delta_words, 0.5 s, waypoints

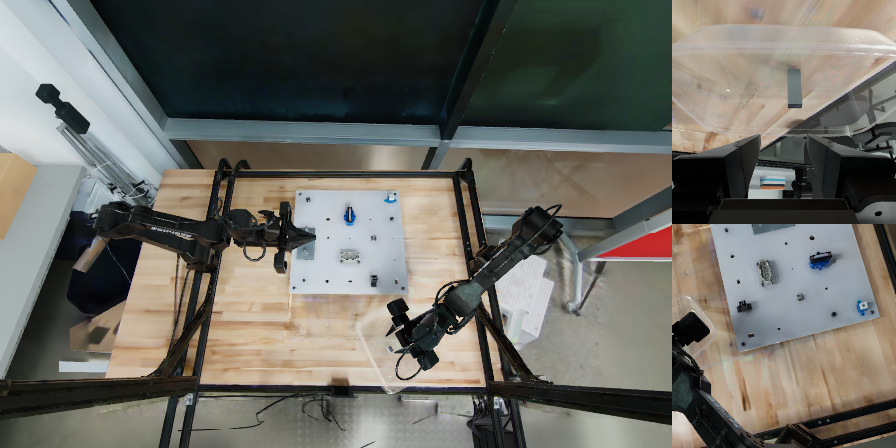R 157 943 67, -59 75 -30, 45 0 -89, 44. Camera 1041, 0 91 42, 100 1 0

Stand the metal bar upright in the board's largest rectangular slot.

R down 8 near 6 tipaway 1 ccw 1 tipright 2 close 1
